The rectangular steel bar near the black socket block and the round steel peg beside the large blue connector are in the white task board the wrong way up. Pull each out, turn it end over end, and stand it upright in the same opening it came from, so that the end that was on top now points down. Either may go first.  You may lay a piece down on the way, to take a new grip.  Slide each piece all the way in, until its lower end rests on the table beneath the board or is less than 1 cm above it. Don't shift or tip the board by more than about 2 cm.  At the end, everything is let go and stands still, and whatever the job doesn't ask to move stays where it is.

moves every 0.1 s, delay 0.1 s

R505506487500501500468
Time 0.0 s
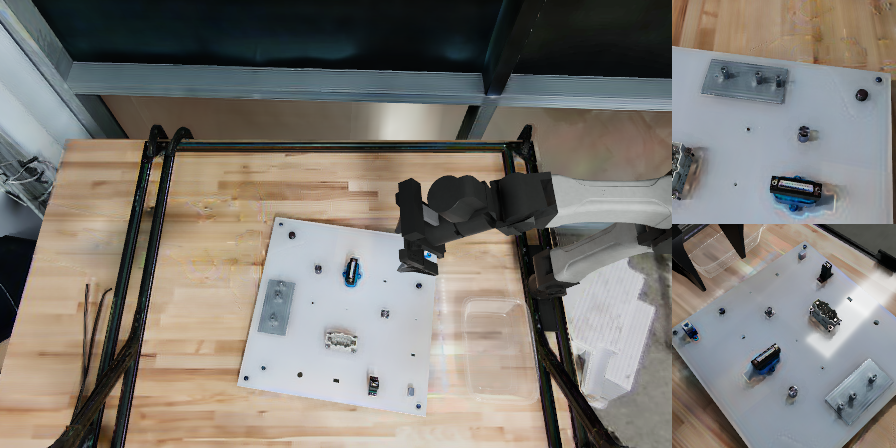C566 R529705328427568499499500600074

R510513475500502500468
R515521466500503500482
R516526477500505497500
R516531480500507495500
R516531477501508496500
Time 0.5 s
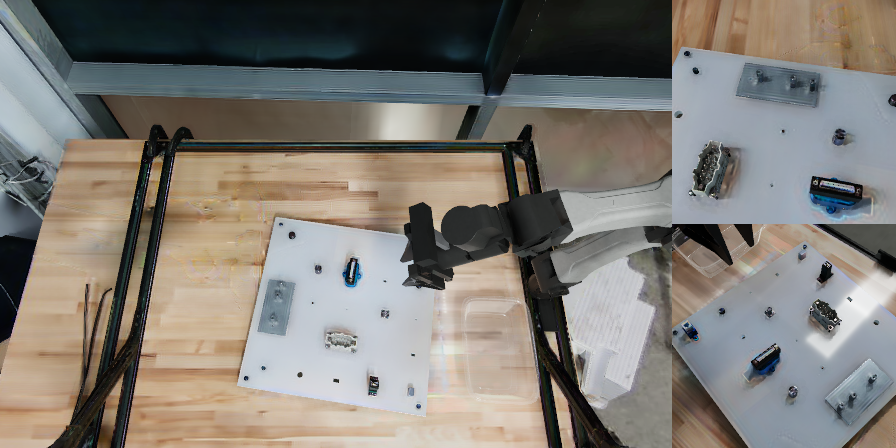C566 R531706317424565497497501600042

R519533470501507497500
R516528480501507497500
R515527483501508497500
R515528480501508498500
R518532472501508498500
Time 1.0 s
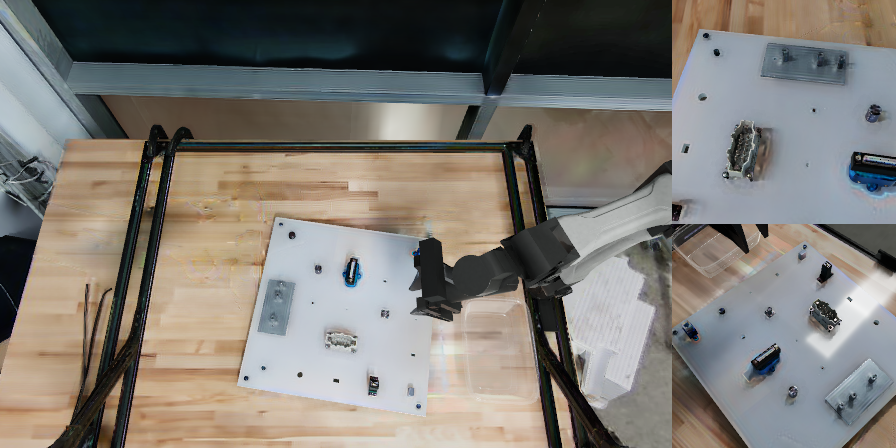C566 R536713303424565499500502600042

R515529482502507497500
R514531483502508497500
R514535480503509497500
R518541472504508496500
R514536482504507496500
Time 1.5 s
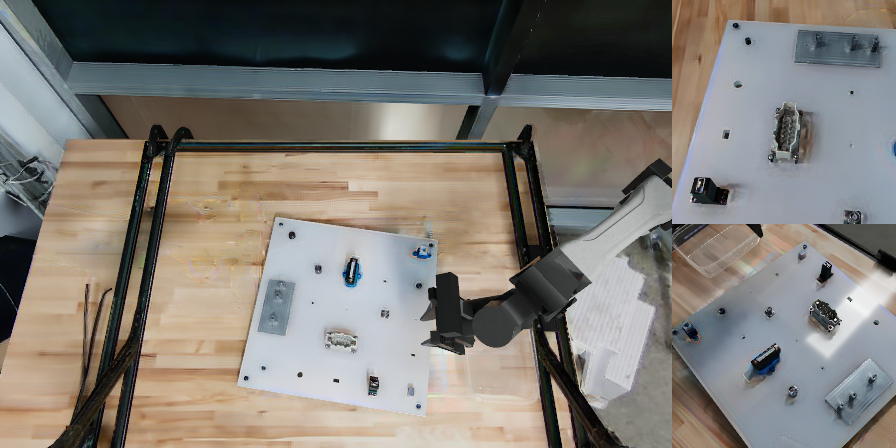C566 R541719289423564501503503600042

R513534484504508498500
R513533481504508499500
R516536475504507498500
R513532482503507498500
R510526486503507499500
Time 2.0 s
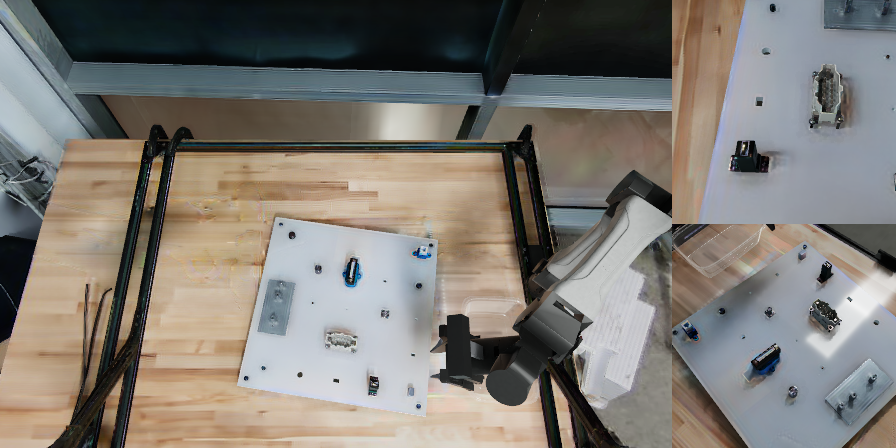C566 R546727278424565504507502600042

R508521488503506500500
R508520487503505499500
R506515488502504500500
R504512489501504501500
R504511491502503501500
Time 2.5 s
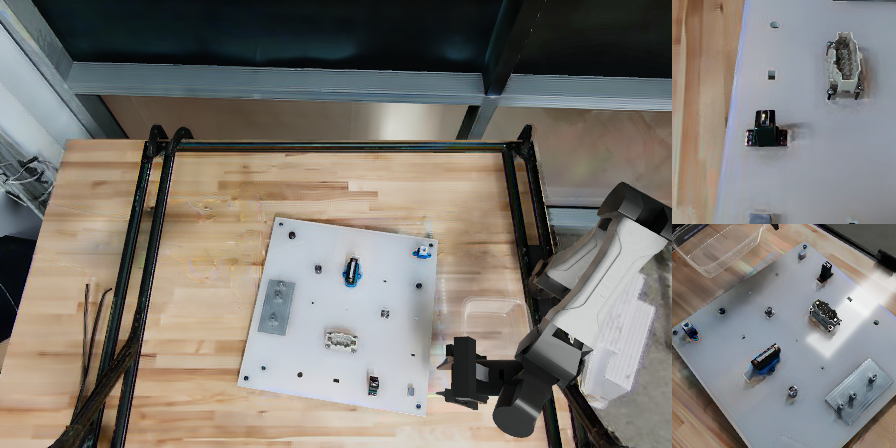C566 R548732273424565508511501599042

R504511493502503500500
R503511494502502500500
R503510494502502500500
R504511493503501499500
R503510494503501499500
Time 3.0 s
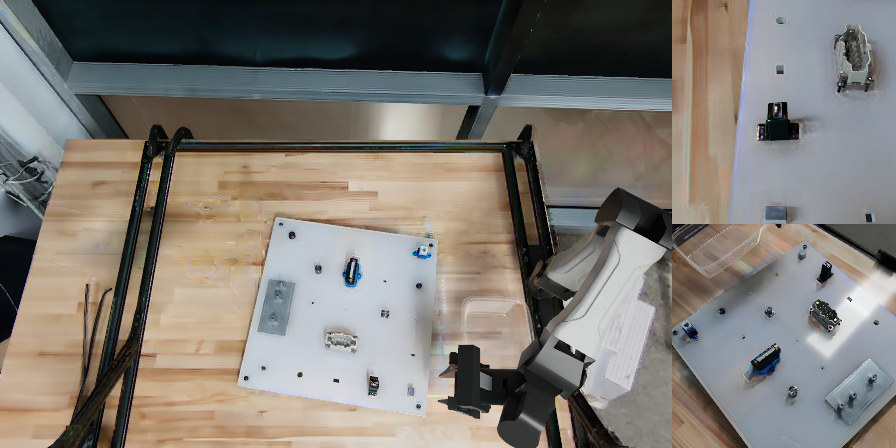C566 R549733269424564509513502599042

R503509497503501499500
R502509500503501499500
R502508500503501500500
R502508501504500499500
R502508501504500499500
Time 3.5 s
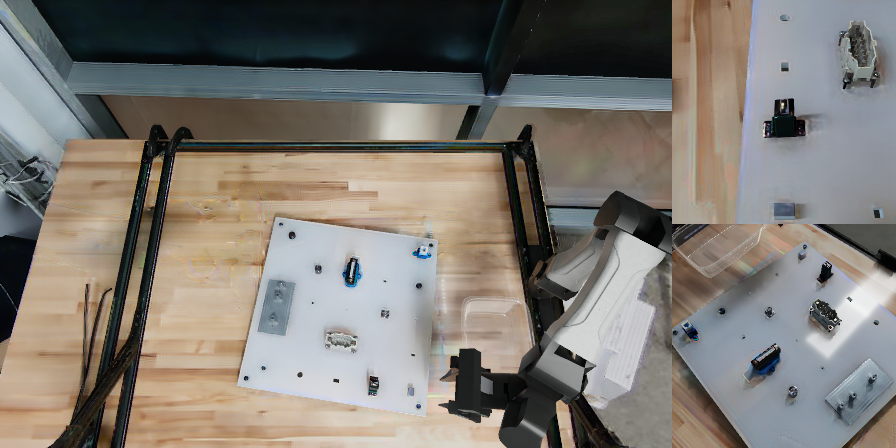C566 R550734268424564509514503599042

R501507501503500499500
R501504500
hold
hold
hold
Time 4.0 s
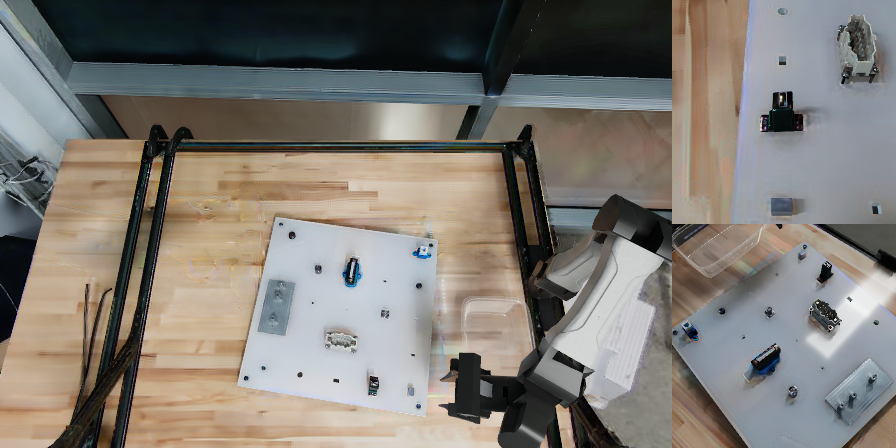C566 R550735269424565511514500599042

hold
R491510502501500508500
R482520503502500516500
R481531512507501519500
R487538523514501515500
R491532525515501512500
R493524522513501509500
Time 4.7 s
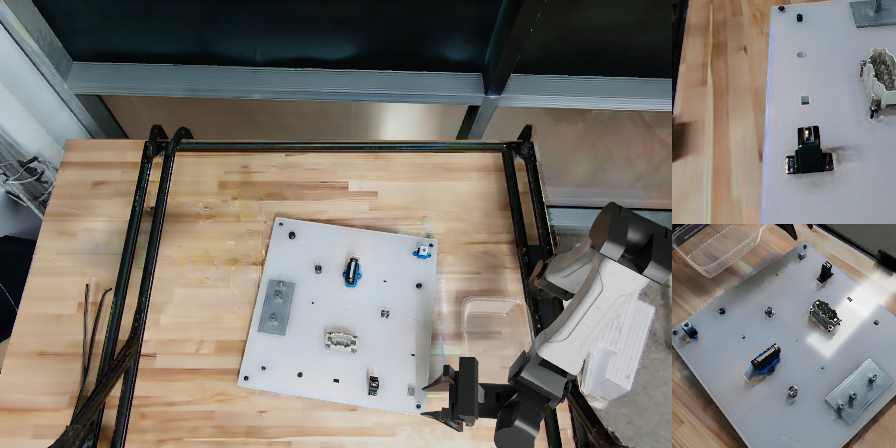C566 R541742266411544509515509598042

R494520519512500506500
R495519517511500504500
R496518517510500502500
R499515517509500500500
R499514516508501499500
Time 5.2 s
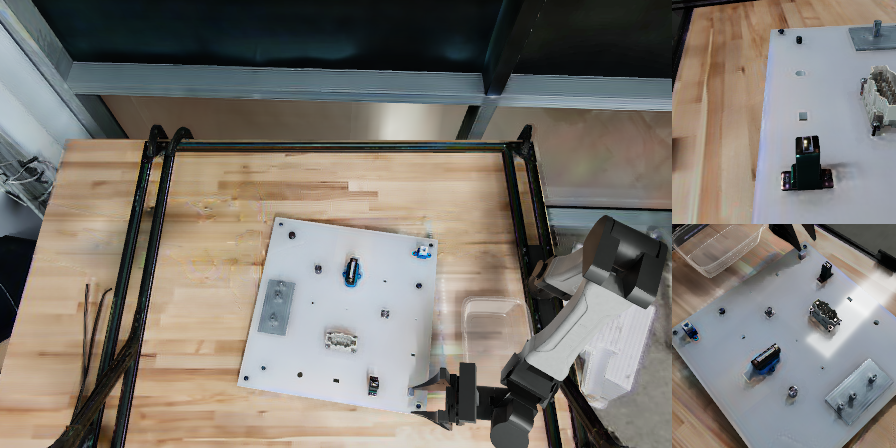C566 R538746266407535511513505599042

R498514515506501499500
R496516514505501500500
R496518514505500499500
R500518515506500497500
R503518515507500496500
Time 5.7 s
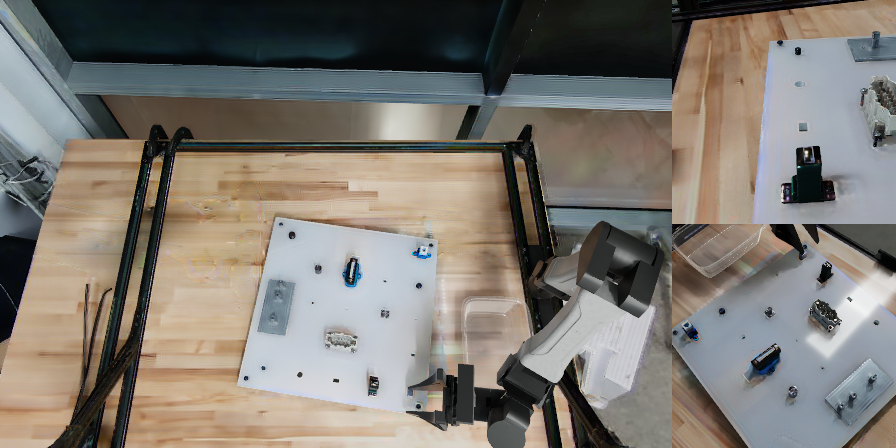C566 R536746266406531512514506599042

R504517514506499496500
R504517514506499496500
R504517513505499496500
R504517513505499496500
R504516513505499496500
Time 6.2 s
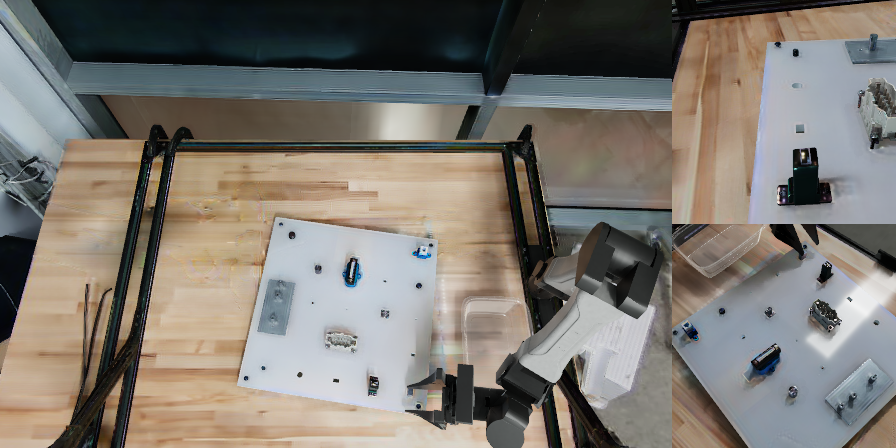C566 R535746267406531512514505599042

R504516512505499495500
R504516512505500495500
R504516512505500495500
R504512511505500495500
R504509511504499496500
R504505510504499496500
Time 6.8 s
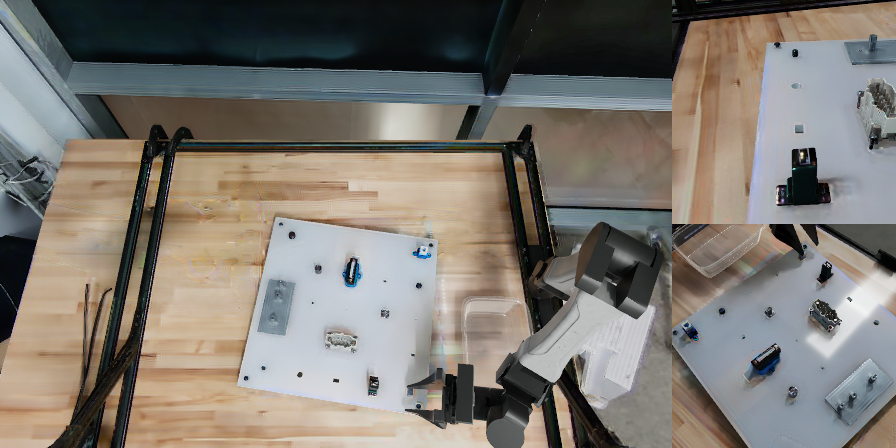C566 R535746267406531512514504599041

R505503510504499496500
R505499510503500496500
R503497507502500497500
R503489502499499498500
R502478497496499499500
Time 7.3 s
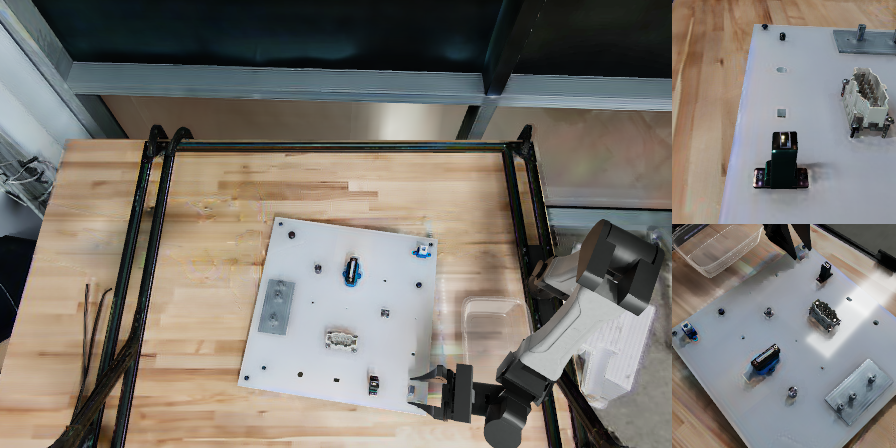C566 R538749271408535515514494599041

R506467494493500497500
R507457487490500496500
R508455482486501494500
R509461479484502493500
R510468477482501493500
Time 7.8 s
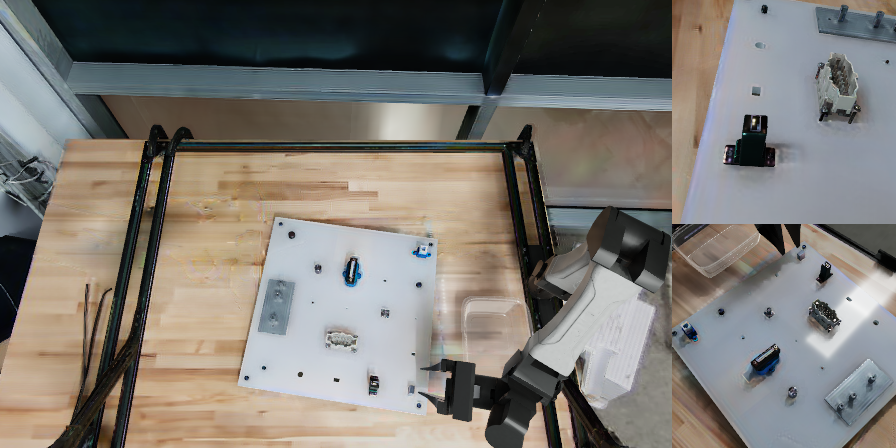C566 R543744275414547520514484598041

R506473476482500497500
R506475477483500497500
R507476480486500497500
R507475480486500496500
R506475480486499497500
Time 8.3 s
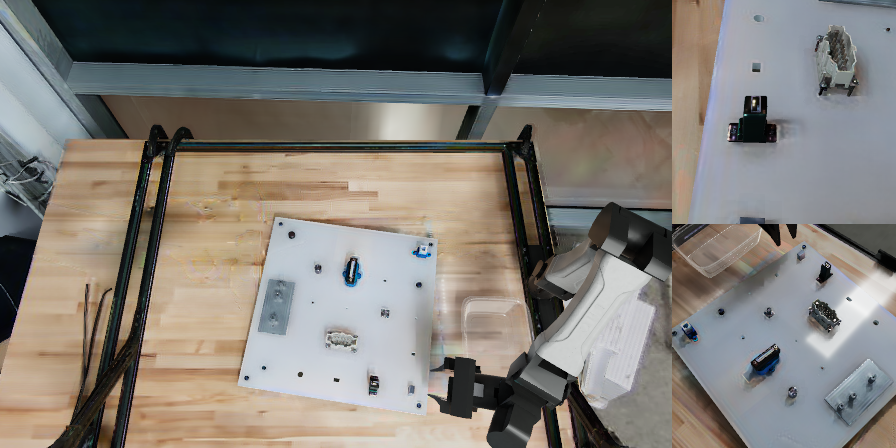C566 R547742274421558520516488598041

R506474480486499497500
R506475482487499497500
R503475482488500499500
R500476483488500501500
R498477484489500503500
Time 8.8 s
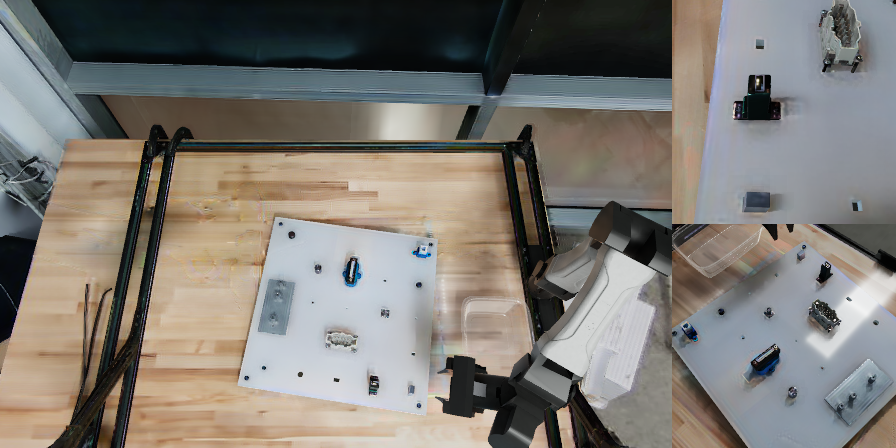C566 R550741272426565518515491598041

R498479486490499503500
R498478487491499503500
R498478487491499503500
R497481488492499503500
R499488492495500502500
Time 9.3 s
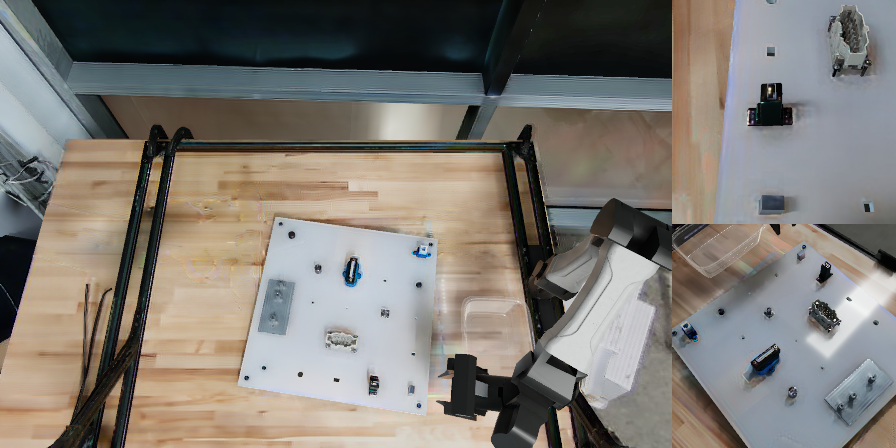C566 R549737270425565513515498599041

R500496496
hold
hold
hold
R492510502502500508500
R483520504503499516500
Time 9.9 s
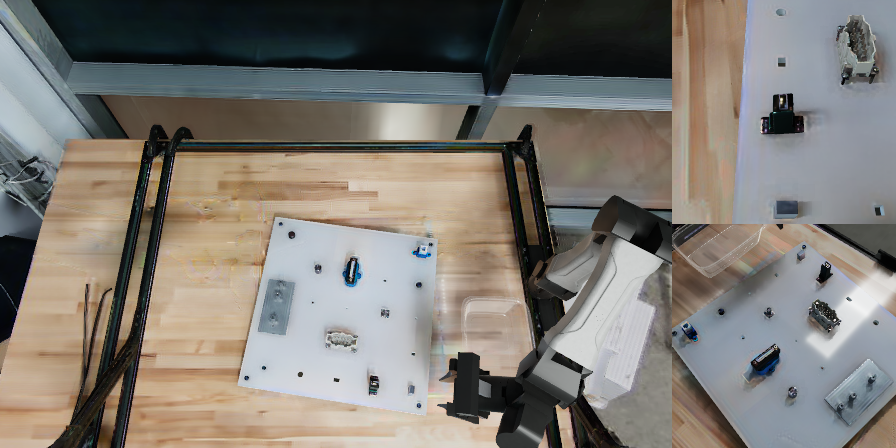C566 R549735267424564510515503599041

R482531515508500519500
R488539530516501516500
R490536530518502513500
R492535529519503509500
R495533527518503505500
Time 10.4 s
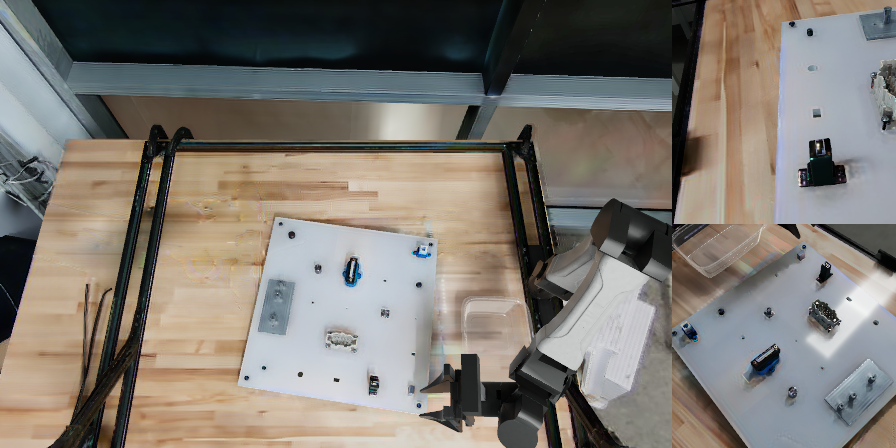C566 R540740264409542505512514598041

R496529525516502503500
R497527524514502502500
R499524523513502500500
R499525523513503499500
R498525522512503499500
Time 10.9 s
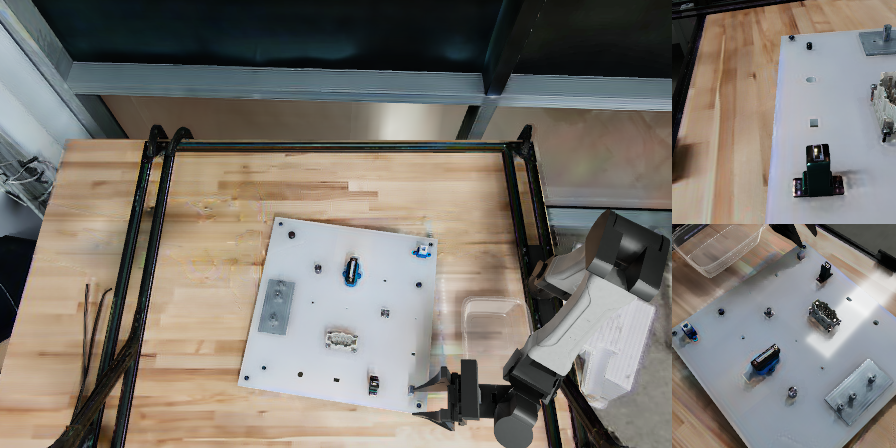C566 R538743265406535507511510599041

R496526521511504499500
R497526523511504498500
R499524523511503498500
R500520522510503498500
R502520521510503498500
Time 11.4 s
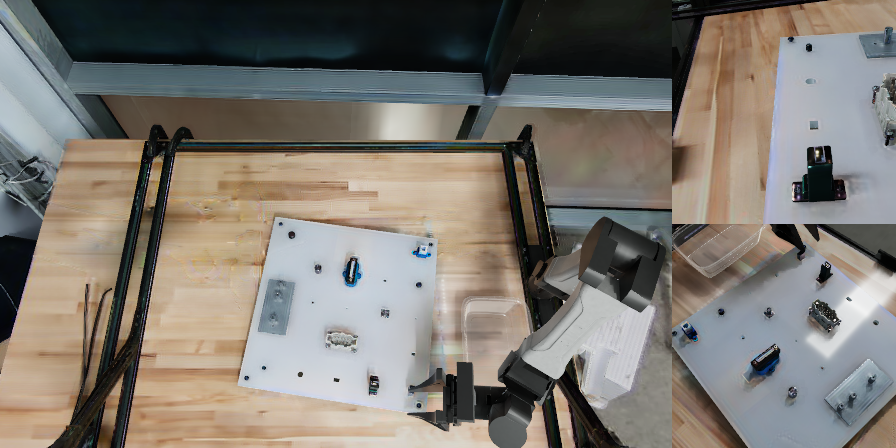C566 R536745265406533507511508599041

R502521521509503498500
R502520521509503498500
R503520522509503497500
R503518518508503497500
R503517516507502497500
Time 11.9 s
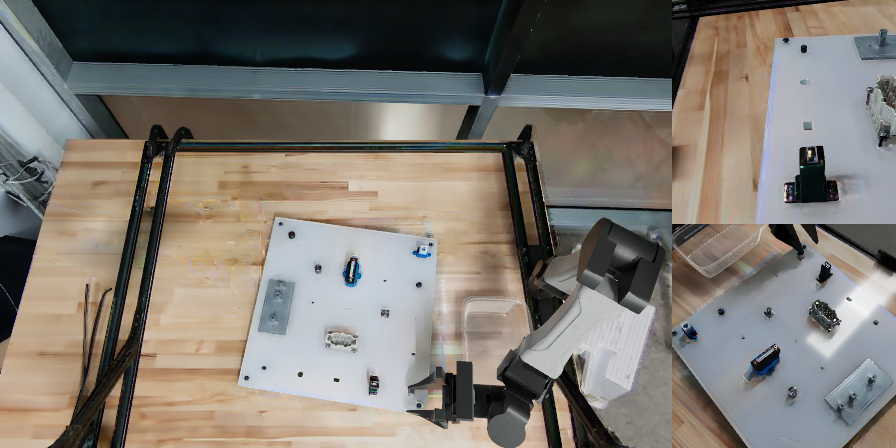C566 R536746267406532509512507599041

R503516513507502497500
R504515511506501497500
R504515511506501497500
R504515510505500496500
R504514509505500496500
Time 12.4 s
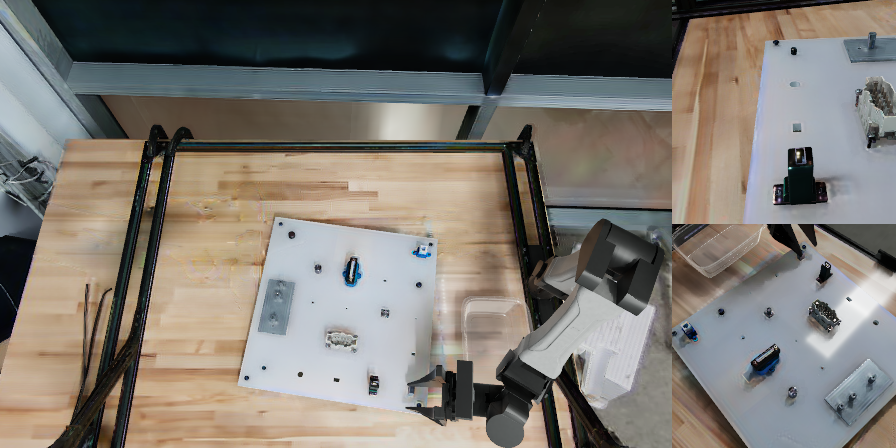C566 R536746268406531512514505599041

R504514508505500496500
R504511508504500497500
R504508508504500497500
R505505508504500496500
R505501507504500497500
R504498505503499497500
R499486495496499501500
R500478493495499501500
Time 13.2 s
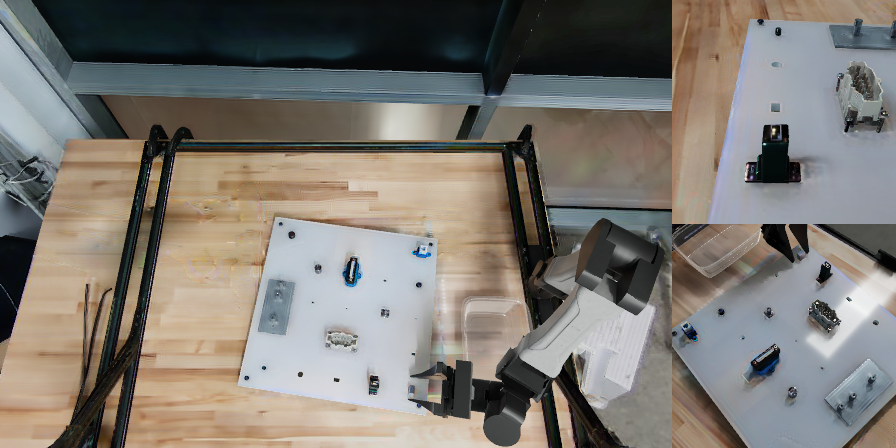C566 R538750272408535515514495599041

R501471491494499500500
R505463487493499497500
R507456483491500495500
R510456482487501494500
R509459478483502494500
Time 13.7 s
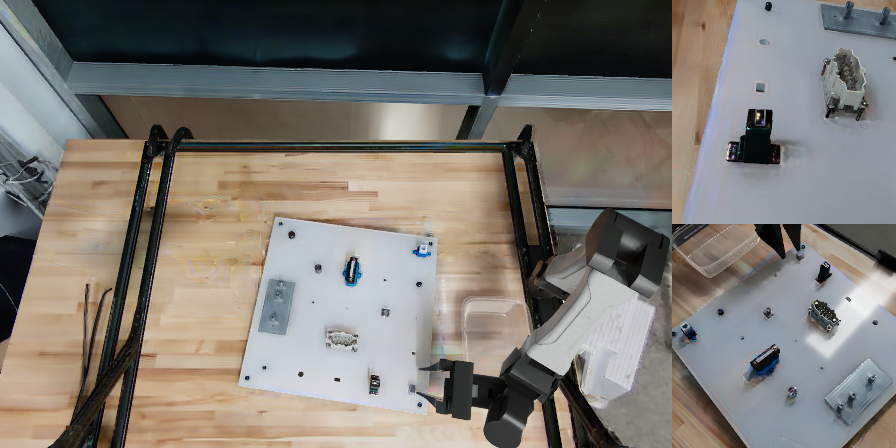C566 R542747276413546519513484598042

R509464472480501494500
R505469470481500498500
R504472471482500498500
R505473474484499497500
R505473475484499497500
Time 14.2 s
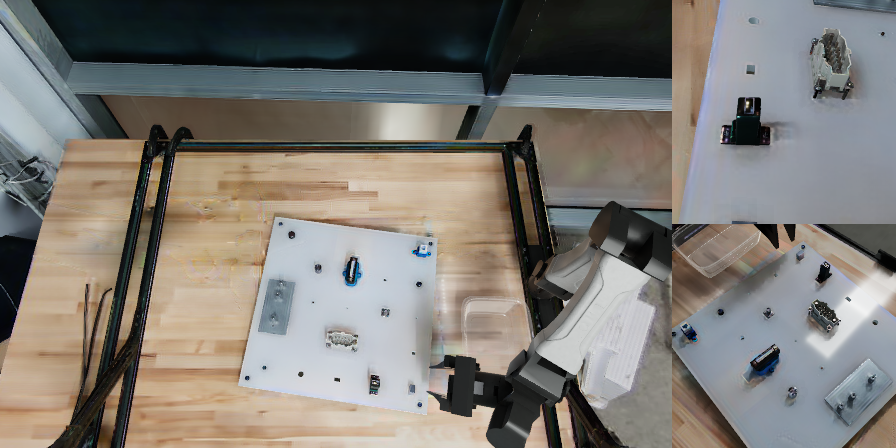C566 R547743275420556521515486598042

R505472475484499497500
R506471477485500497500
R505471476485500498500
R502472476484500500500
R500473477485499502500
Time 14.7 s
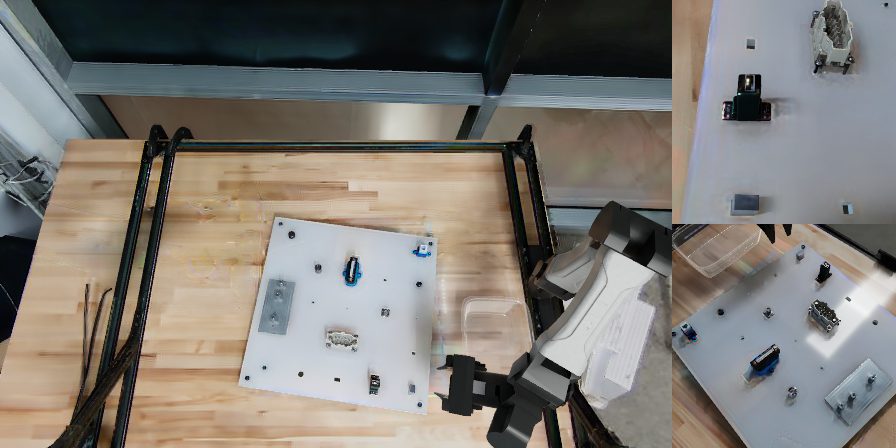C566 R550742274426564520515487598042

R498474479487499503500
R498474481488499504500
R497474481488499504500
R497474481489499504500
R497478484491499504500
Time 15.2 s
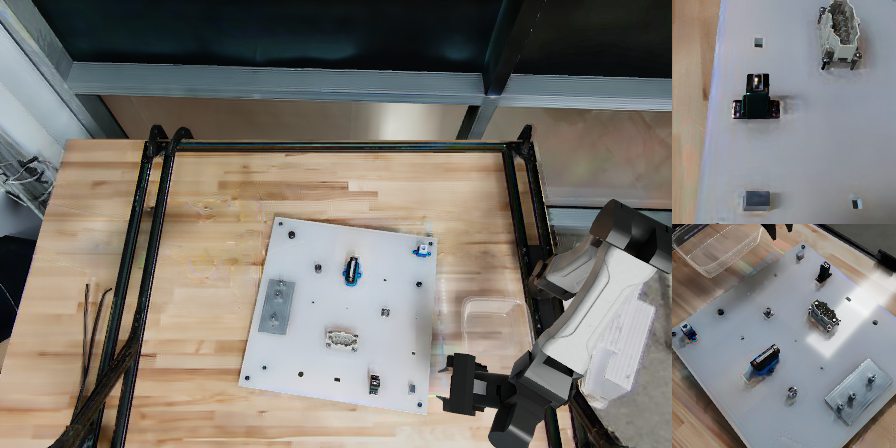C566 R550740272426565516516493599042

R499487490494499502500
R501497497
hold
hold
hold
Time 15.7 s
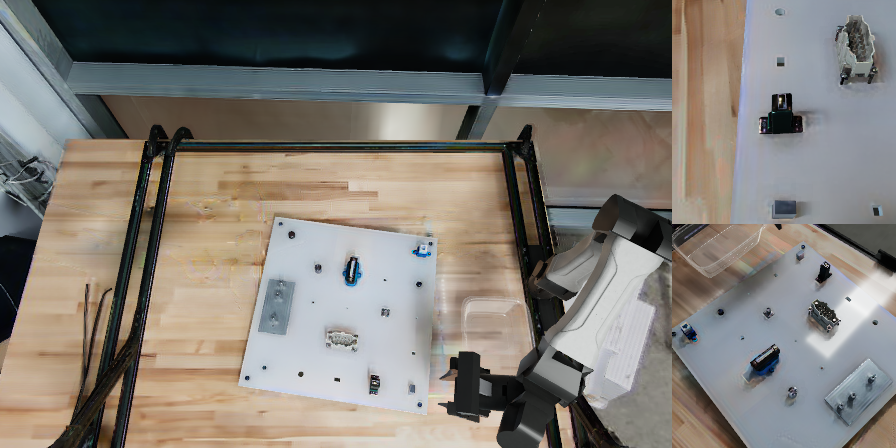C566 R550736269425565512515500599042

R491510502501500508500
R483519504502500516500
R483531516509500519500
R488537528516501516500
R490534529518502513500
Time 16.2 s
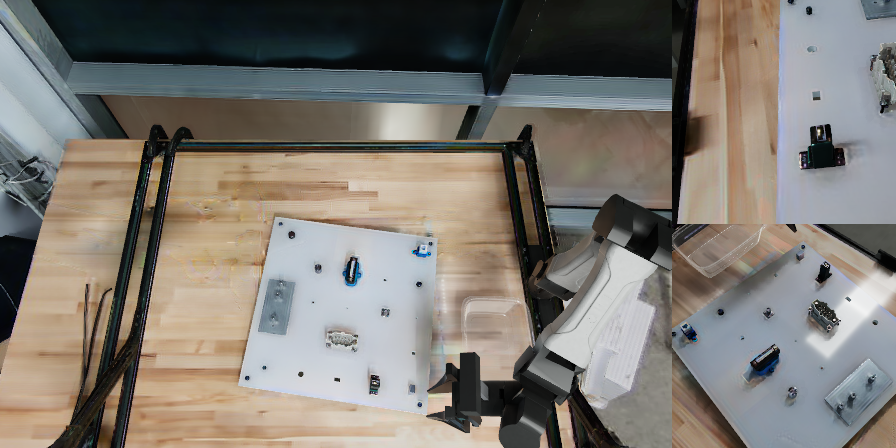C566 R542738264412547504513516598042

R492534528519503509500
R495533526518503505500
R496530524517502503500
R497527523515502501500
R499524523514502499500
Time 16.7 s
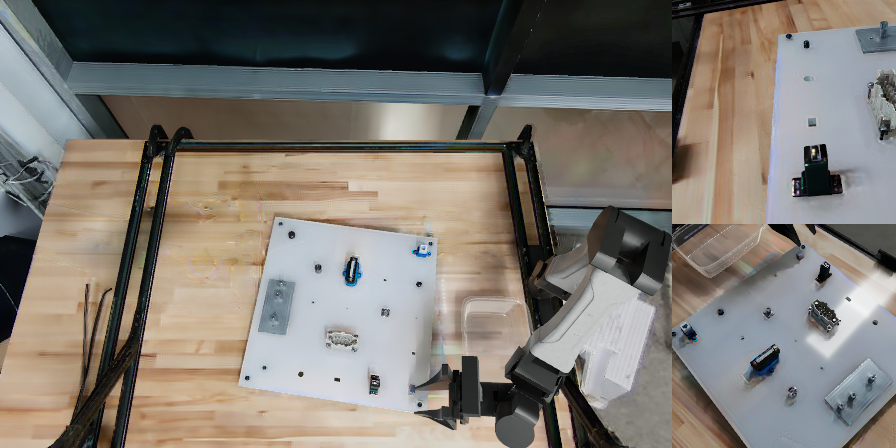C566 R539742265407536506511512599042

R499525521513503499500
R497525520511503499500
R497527521511503499500
R497527522511503498500
R499525522511503498500
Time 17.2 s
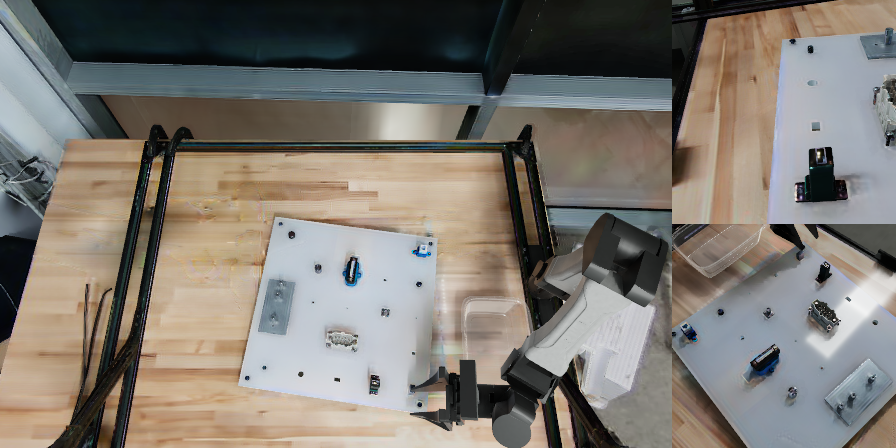C566 R537745265406533507510510599042

R501522522511503497500
R502521521511503497500
R502520521510503497500
R502520521510504497500
R502520521510504497500
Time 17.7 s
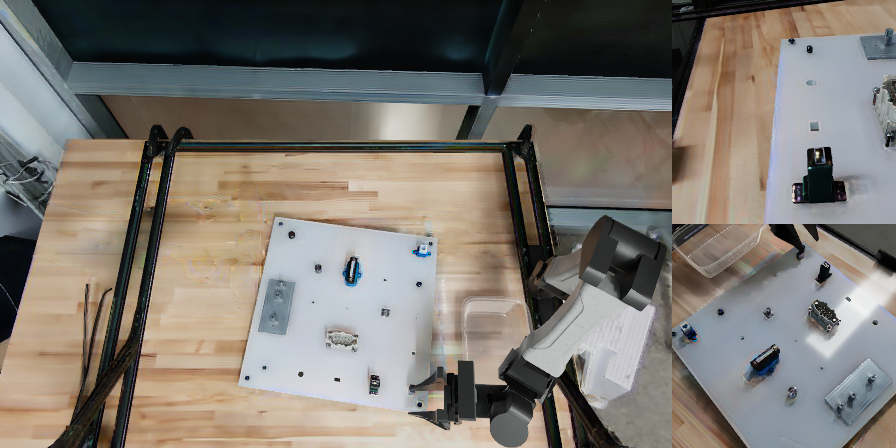C566 R536745266406533507510508599042

R502517517508503498500
R503516513507501497500
R504515510505500497500
R504514509505500497500
R504514509505500497500
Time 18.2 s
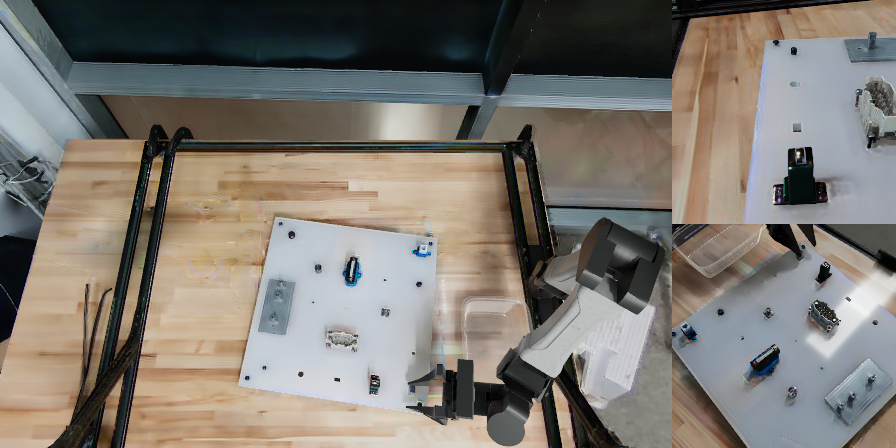C566 R536746268406531511513505599042

R504514508505500496464
R504514508504500496464
R503513502502498496479
R505513497501496495500
R500500500500500500505
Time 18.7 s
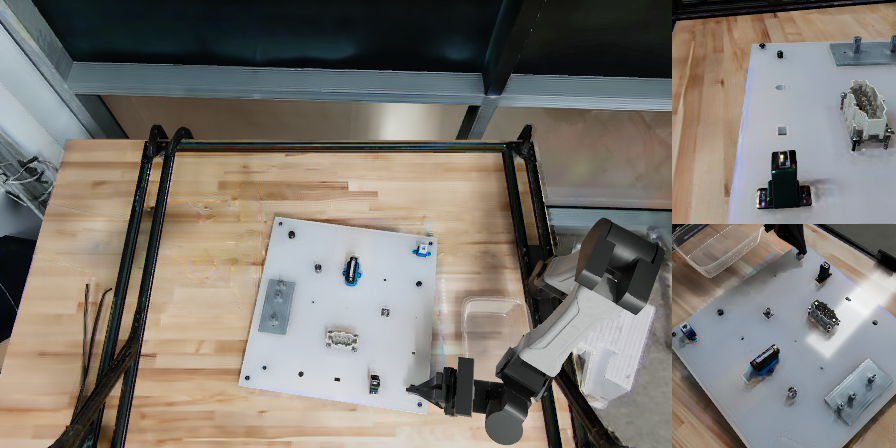C566 R536746271406530515516502599000

R500500500500500500505
R500501500500500500505
R500501500500500500505
R500501500500500500540
R500501500500500500540
R500500499500500500540
R500498498499499500520
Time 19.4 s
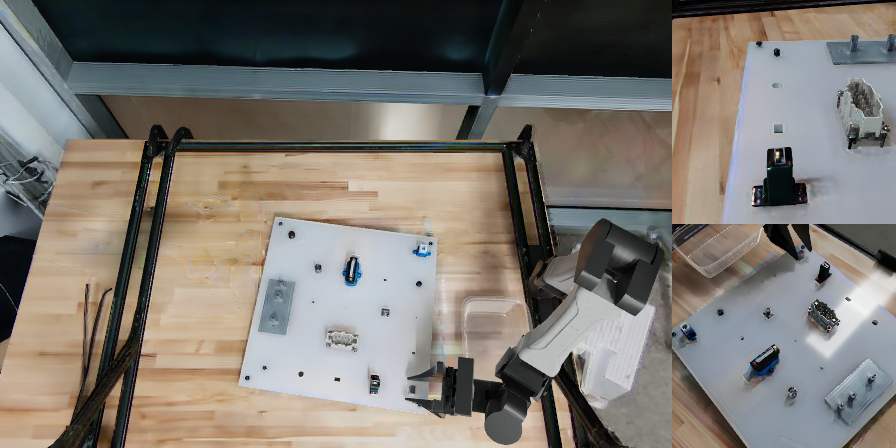C566 R536747272406531516517501599043

R499496497498499500507
R499496497
R499496497
R499496497
R499496497
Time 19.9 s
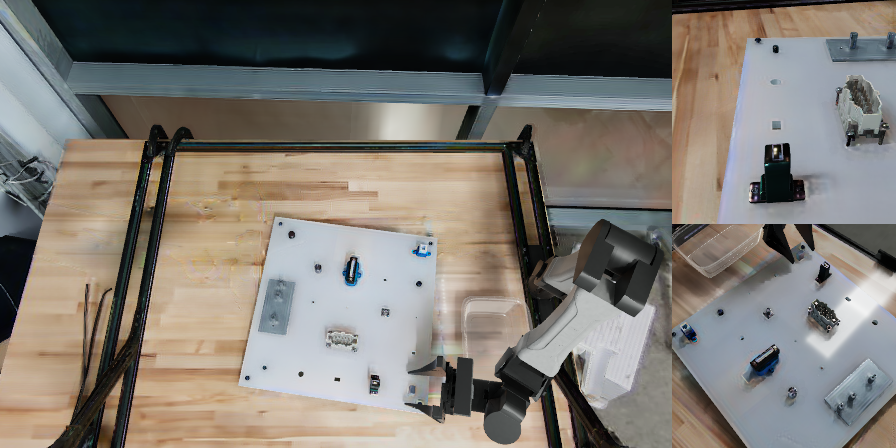C566 R536748272406531515516501599056

R499495497
R500495498
R499495498
R500498498499500500500
R501502499500499499500
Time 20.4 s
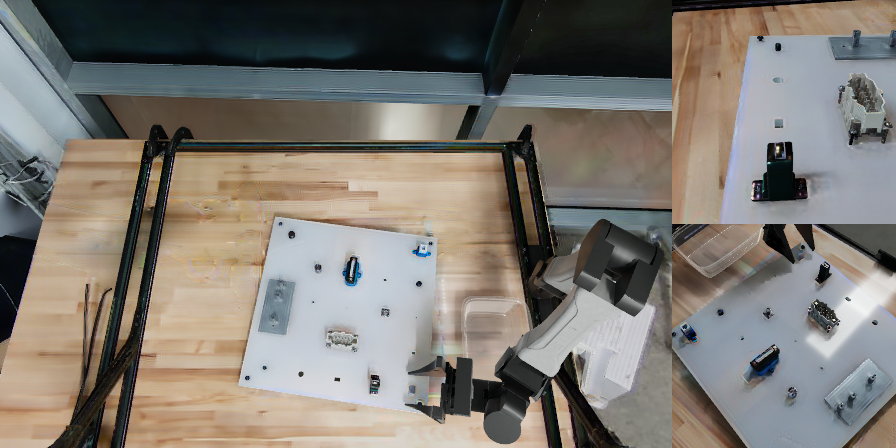C566 R536748272406532515516501599056

R500502499
R501505498500499498500
R501507499501499498500
R501507500
R501506500
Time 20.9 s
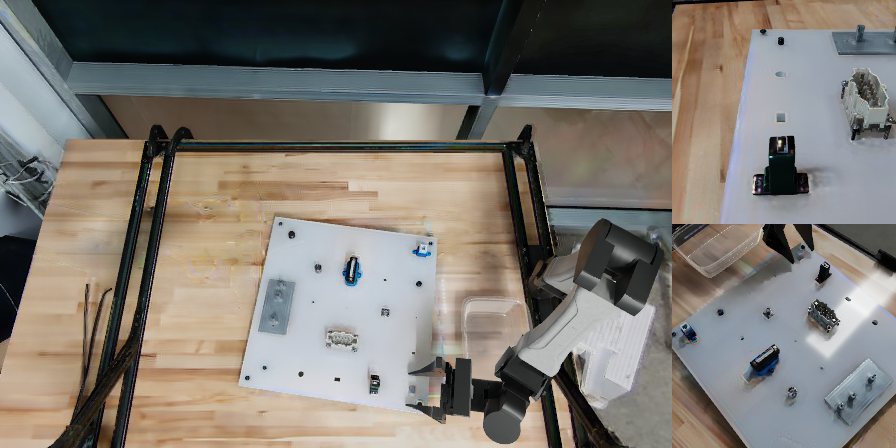C566 R536749271407533514515500599056

R501506500
R500505500
R500505500
R500505500
R500505500
R500505501
R500505501
R501505501
R501505501
R501503501
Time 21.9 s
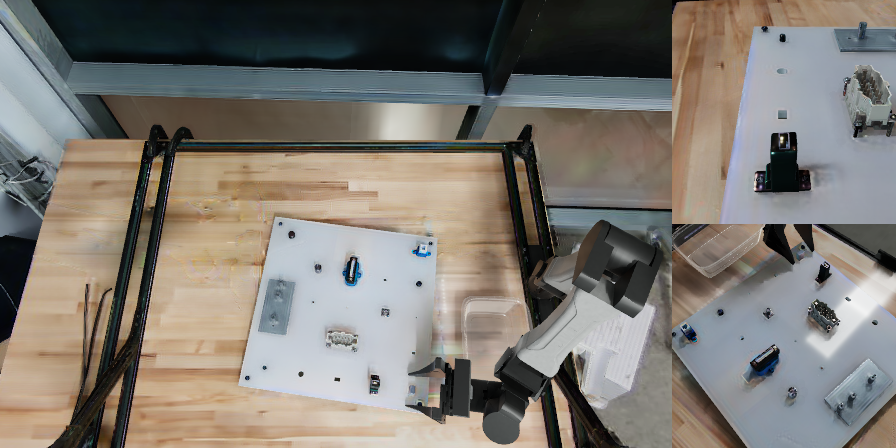C566 R537750271407534514514500599056

hold
hold
hold
R500500500500499499460
R500500500500499499460
R500500500500500499460
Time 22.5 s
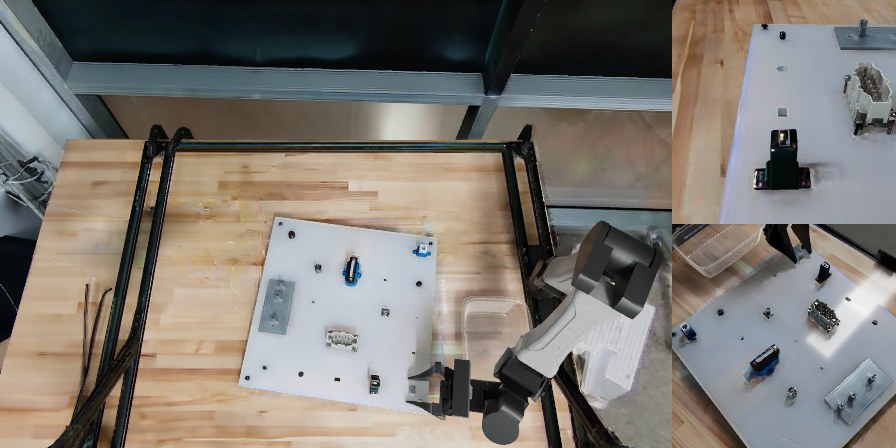C566 R537750271407534513514499599020

R500500501500500500480
R501500500500500500487
R501500500500500500487
R501500500500500500487
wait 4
R500494499498500501490
R499488499496500502490
R499483498495499503490
R498478497495499503490
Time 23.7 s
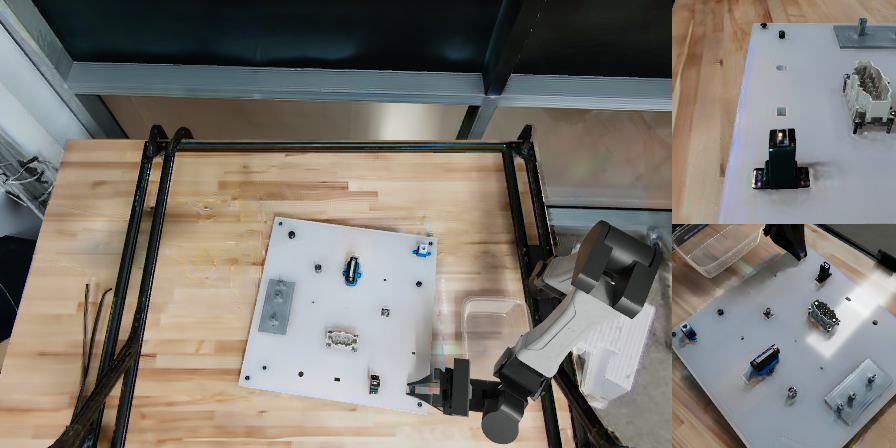C566 R537750271407534513514501599013

R499475498496499504490
R499473498498498504490
R499475499500497503490
R500476500502497502490
R500478500502497502490
